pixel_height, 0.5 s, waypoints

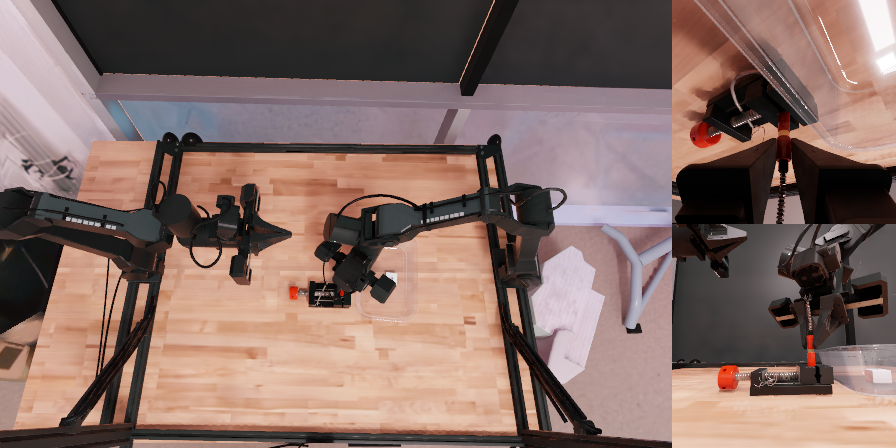R 52 958 256, -33 84 -43, 81 2 -59, 11. Camera 1025, 3 92 40, 100 -4 0

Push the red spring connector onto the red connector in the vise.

R344290065500499499510
